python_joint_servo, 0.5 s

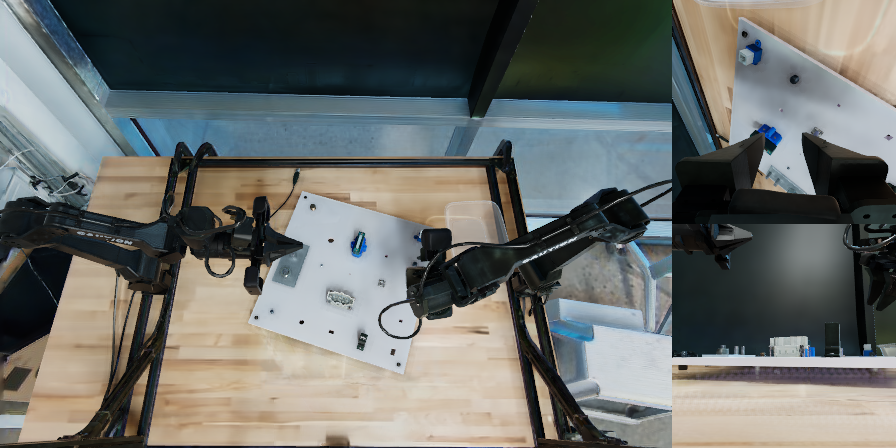R joints 19 82 58 -59 35 11, 275 -10 137, 26 -49 -83, -2 86 -52, 36. Camera 465 299 1009, 0 -43 -90, -100 1 -1
arm.servo_j([0.332, 1.427, 1.006, -1.023, 0.602, 0.200])
arm.gripper.move(0.036)

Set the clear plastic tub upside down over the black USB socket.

arm.servo_j([0.562, 1.448, 0.899, -1.321, 0.656, 0.616])
arm.gripper.move(0.035)
